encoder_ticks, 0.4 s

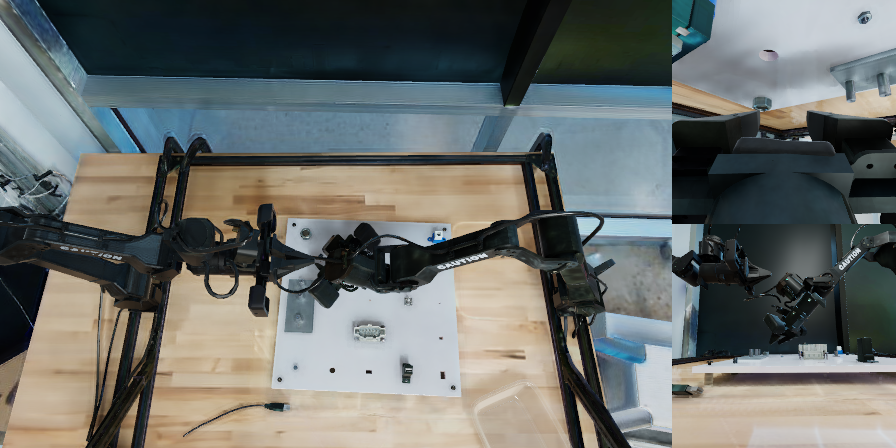R joints -1 119 76 -3 28 25, 519 -87 77, 60 -47 -65, 61 79 -1, 42. Camera 482 281 1044, 1 -42 -91, -100 0 -2
2039,3398,2912,2016,2365,2336,42

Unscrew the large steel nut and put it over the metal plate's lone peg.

2001,3483,3054,1931,2383,2379,44
